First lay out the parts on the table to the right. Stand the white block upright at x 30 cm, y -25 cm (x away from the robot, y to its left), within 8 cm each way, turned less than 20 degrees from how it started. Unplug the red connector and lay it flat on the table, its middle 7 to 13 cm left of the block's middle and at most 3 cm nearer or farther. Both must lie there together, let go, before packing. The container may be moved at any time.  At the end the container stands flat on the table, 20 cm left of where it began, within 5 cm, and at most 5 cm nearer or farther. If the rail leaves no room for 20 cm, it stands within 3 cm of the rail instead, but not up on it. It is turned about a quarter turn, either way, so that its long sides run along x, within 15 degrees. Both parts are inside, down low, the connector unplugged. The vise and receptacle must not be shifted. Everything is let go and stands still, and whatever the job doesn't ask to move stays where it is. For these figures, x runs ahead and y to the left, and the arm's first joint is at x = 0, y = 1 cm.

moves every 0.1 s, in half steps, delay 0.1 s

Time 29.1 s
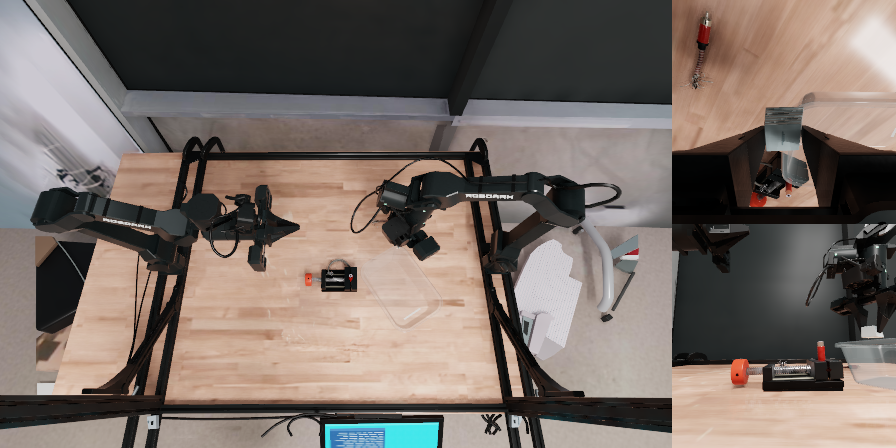C566 R546738344483598489554500416029

R506502425
R503500453
R503500453
R505500442500502500490
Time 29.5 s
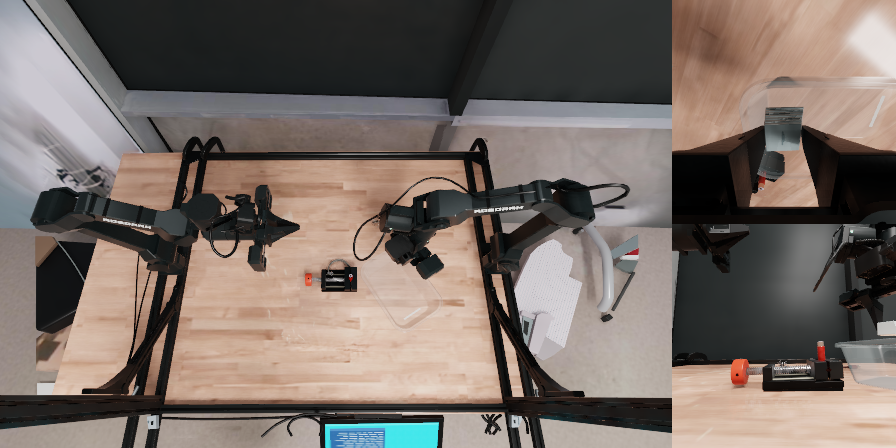C566 R547738332483598488554500416029

R507502426
R503500453
R503506453
R505512442500502500490
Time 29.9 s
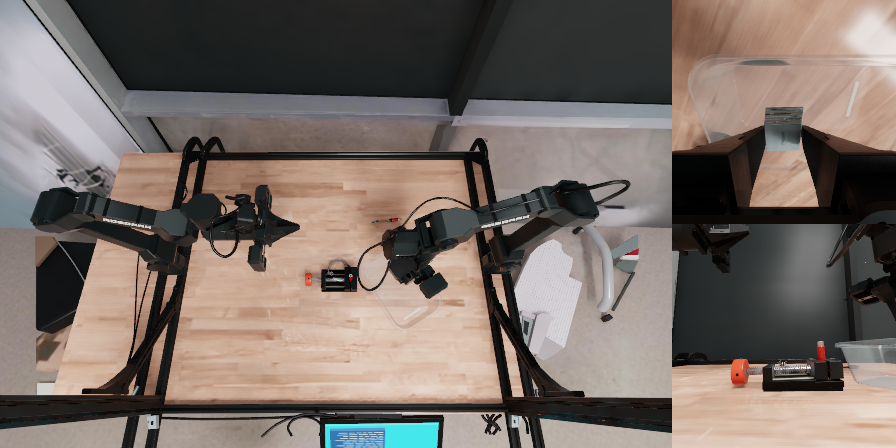C566 R547738320482598489554500416029

R507514434
R505532452
R501546468
R500540481
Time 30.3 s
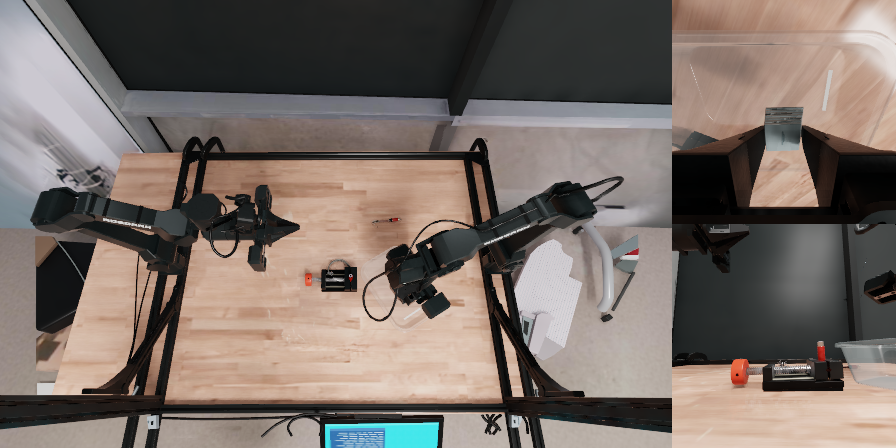C566 R549743310482598489553500415029

R501532490
R500532496
R499532498
R500524500
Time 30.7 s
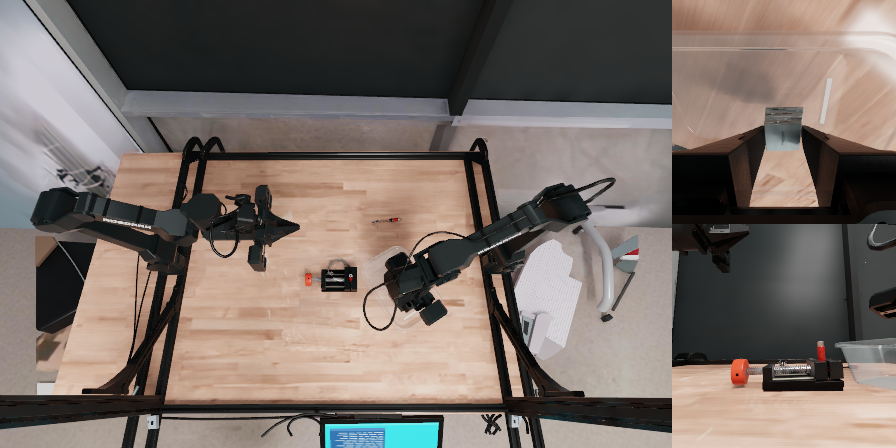C566 R549750308482598489553500415029

R500512500
R500510500
R499512498
R500514500
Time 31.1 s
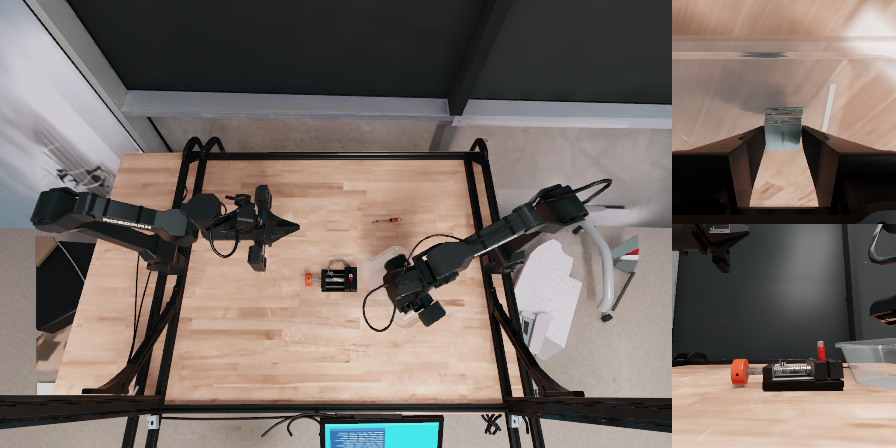C566 R549753308482598489553500415029

R500512500
R500512500
R500514500
R500510500
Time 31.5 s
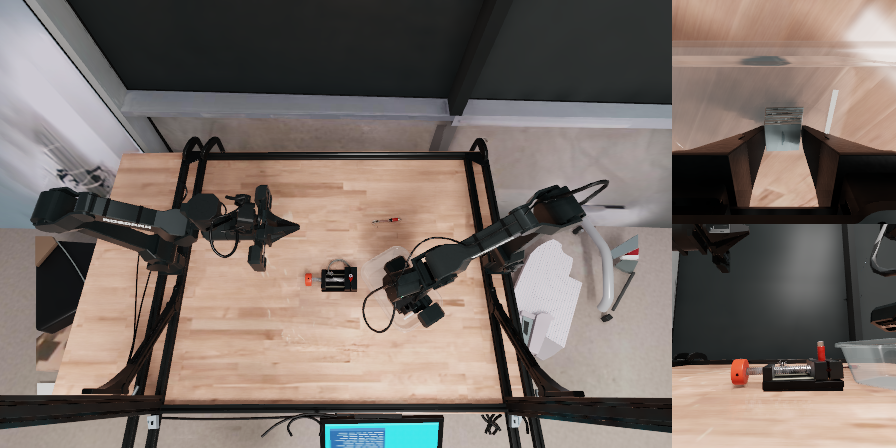C566 R549755307482598489553500415029

R500504500
hold
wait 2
R501500502500502500520
R501500502500502500520
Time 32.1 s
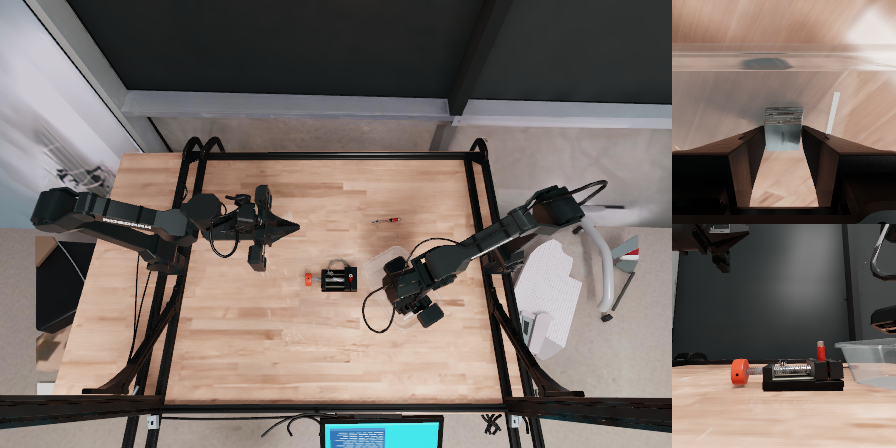C566 R548756307482598489552500415030

R502502499499500498517
hold
hold
hold
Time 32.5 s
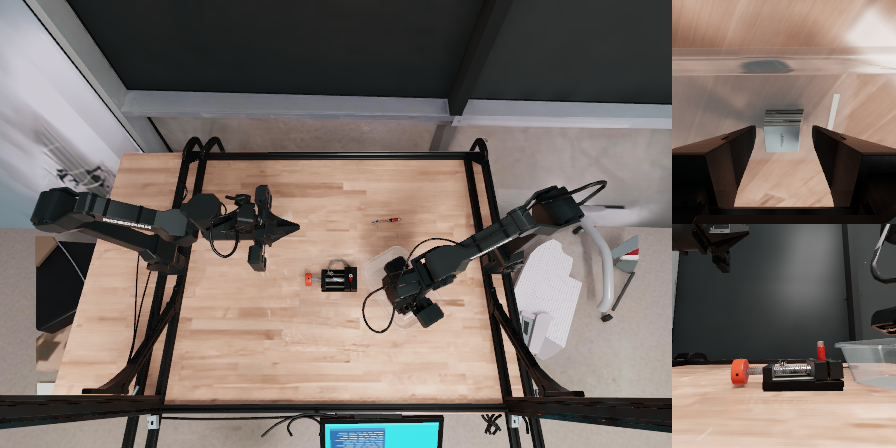C566 R549756307483598489552500414047

hold
R500476500
R500452500
R501420509499502503500
R503402519499506503500
R502428544495514508500
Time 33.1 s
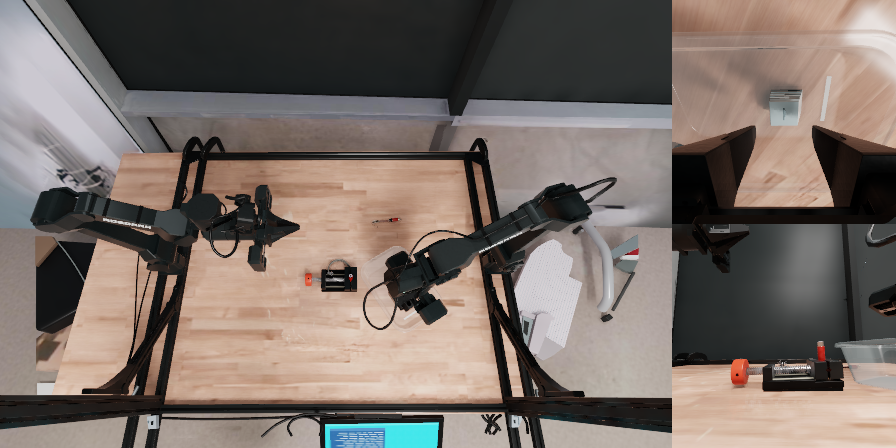C566 R549745309482598489551500414047

R507468562495520510500
R507490574495522510500
R505492544497512507500
R505498544497512507500
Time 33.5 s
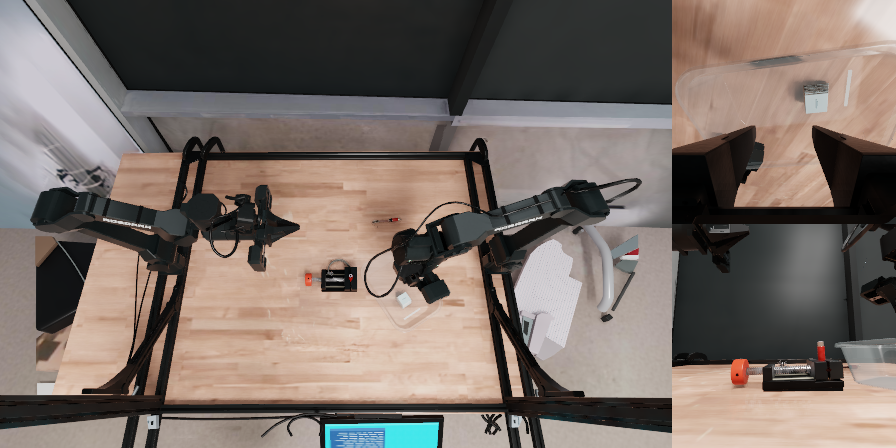C566 R549738320475596489540500408047

R505500559497518509500
R506502577498522511500
R505500549498514508500
R504502547498514508494
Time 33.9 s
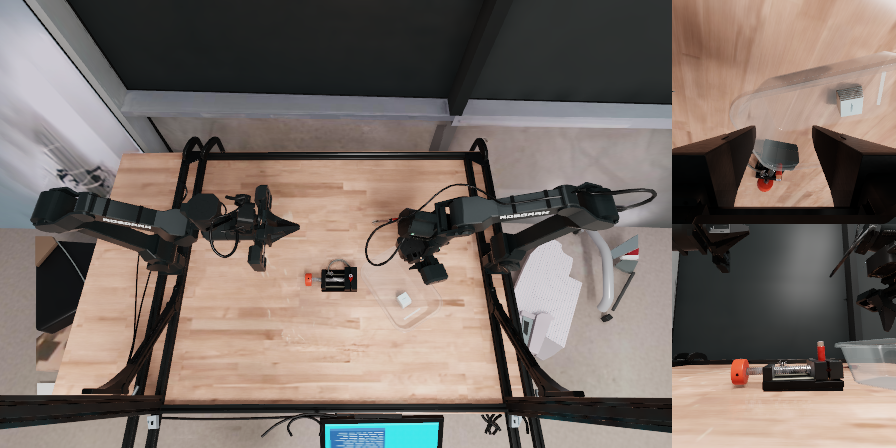C566 R550738331468594490528500404047

R506500561498518511494
R507502574498522511500
R505500549500512507500
R504504550498508508500
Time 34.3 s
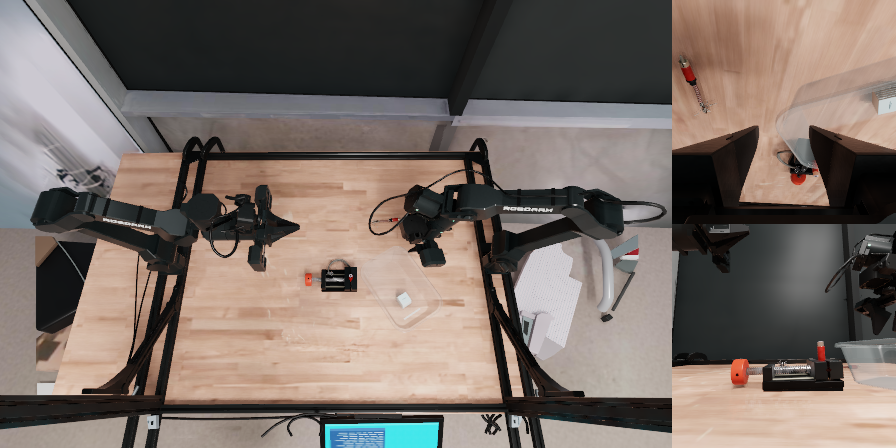C566 R551738343460592493517500401042

R506508561499508513500
R506512572500510514500
R504508547501506509500
R504508543498502508494
